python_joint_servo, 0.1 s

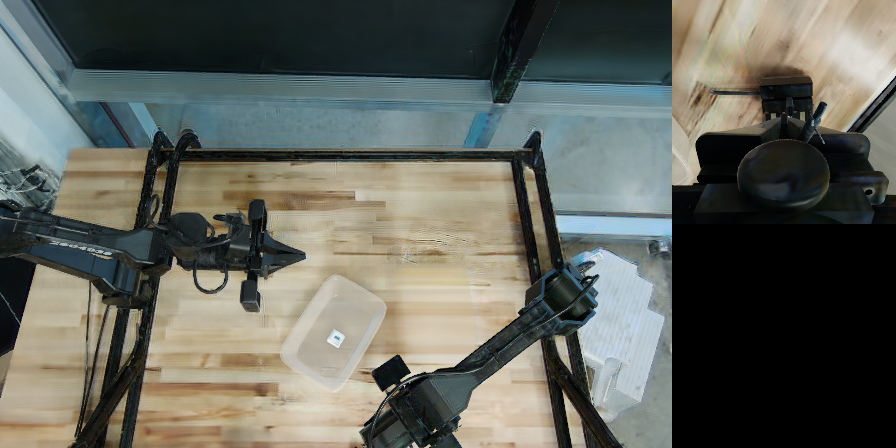R joints 36 125 109 -74 0 3, 340 245 107, -1 1 -100, -54 84 1, 6. Camera 474 298 1051, 1 -42 -91, -100 -1 0
arm.servo_j([0.621, 2.175, 1.896, -1.296, -0.006, 0.055])
arm.gripper.move(0.006)

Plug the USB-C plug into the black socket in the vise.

arm.servo_j([0.632, 2.174, 1.890, -1.291, -0.006, 0.019])
arm.gripper.move(0.000)
